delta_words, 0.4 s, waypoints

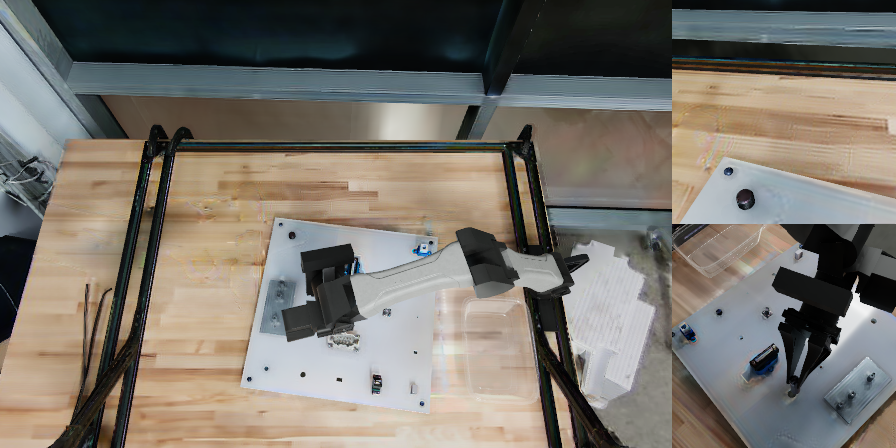R -38 936 338, -24 36 90, 97 8 22, 13. Camera 1040, 0 91 41, 100 0 0

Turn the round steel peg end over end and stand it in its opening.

R right 23 up 22 near 21 tipnear 8 ccw 22 tipright 9 close 13
